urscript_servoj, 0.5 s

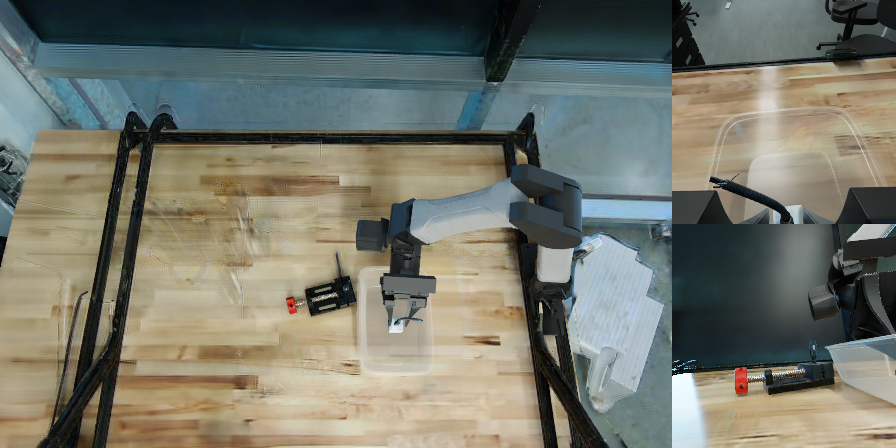R joints -9 110 64 -55 -60 -101, 313 76 44, 5 87 -50, 100 -6 -1, 29. Camera 447 294 1083, -1 -38 -93, -100 0 1
servoj([-0.1595, 1.9119, 1.1182, -0.9546, -1.0440, -1.7641])
rq_move(156)

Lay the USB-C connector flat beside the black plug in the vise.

servoj([-0.1595, 1.9124, 1.1208, -0.9572, -1.0406, -1.7641])
rq_move(255)
